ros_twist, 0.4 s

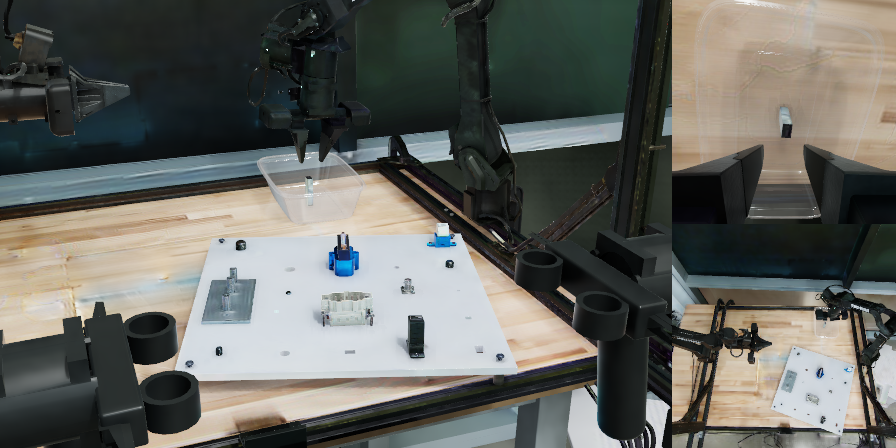R 215 -236 92, 9 -7 -99, 99 9 8, 33. Camera 629 1070 532, -31 -87 -38, -94 33 -1

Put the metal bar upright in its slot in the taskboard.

twist: {linear: {x: 0.000, y: -0.003, z: -0.020}, angular: {x: 0.14, y: 0.15, z: -0.14}}
gripper: {position: 0.032}
